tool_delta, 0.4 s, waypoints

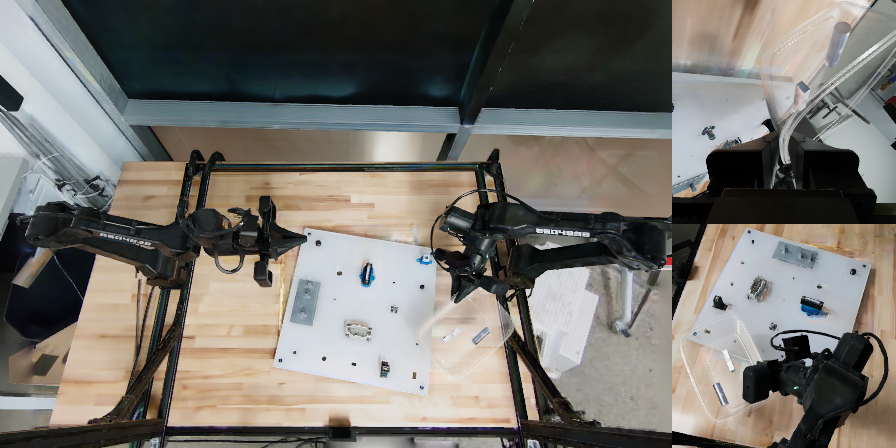R 283 896 220, -35 57 -74, 48 -57 -67, 6. Camera 1031, 0 91 42, 100 0 0

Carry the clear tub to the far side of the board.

R474507490503489520494
